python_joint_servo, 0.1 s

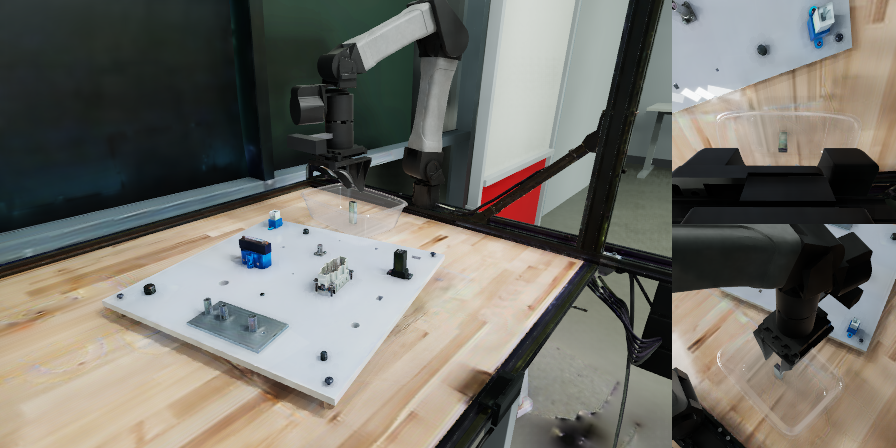R joints -21 83 59 -66 0 -15, 173 -77 91, -2 1 -100, -10 -99 -1, 36. Camera 853 492 345, -69 -63 -36, -68 74 0
arm.servo_j([-0.361, 1.454, 1.022, -1.161, -0.003, -0.259])
arm.gripper.move(0.036)

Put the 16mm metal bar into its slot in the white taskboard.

arm.servo_j([-0.354, 1.465, 1.016, -1.141, -0.004, -0.254])
arm.gripper.move(0.037)
